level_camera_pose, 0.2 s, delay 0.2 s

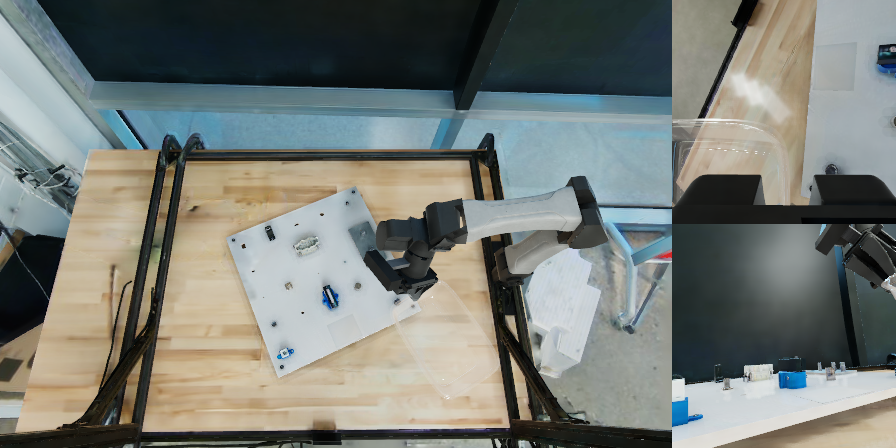R 190 912 222, -19 83 -52, -46 39 80, 6. Camera 1059, 1 92 40, 100 -1 0
R548728305481583448454539580006

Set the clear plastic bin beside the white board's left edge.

R543729296476586455461534586000
